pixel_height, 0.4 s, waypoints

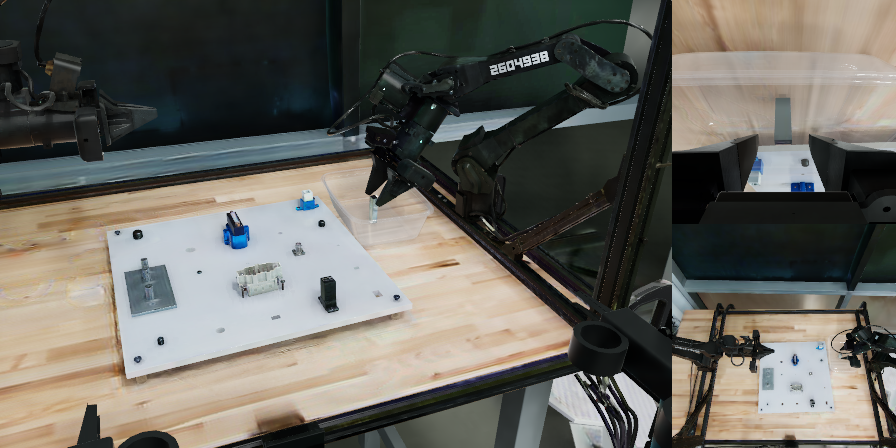R 72 465 993, -53 83 -18, 31 -1 -95, 46. Camera 522, 0 47 88, 100 0 0

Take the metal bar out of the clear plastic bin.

R376203042500500500501
